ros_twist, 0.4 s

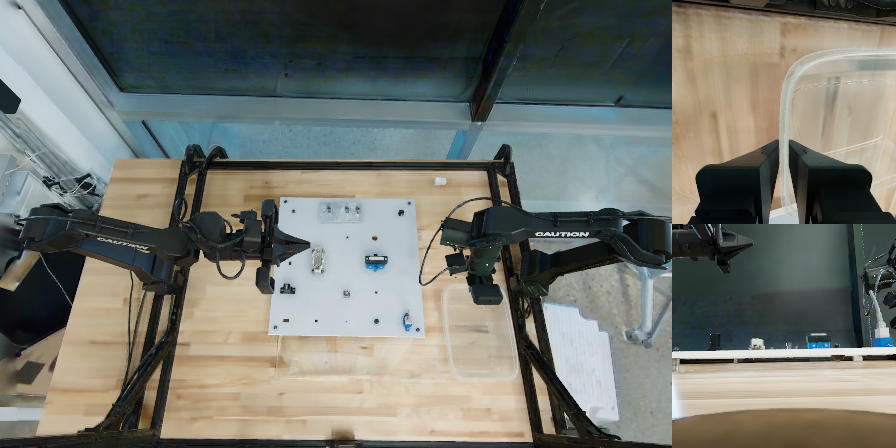R 146 19 62, 0 35 -94, -1 94 35, 6. Camera 474 304 1031, 1 -43 -91, -100 -1 0

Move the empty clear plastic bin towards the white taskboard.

twist: {linear: {x: -0.001, y: 0.016, z: -0.016}, angular: {x: 0.00, y: 0.00, z: 0.00}}
gripper: {position: 0.000}
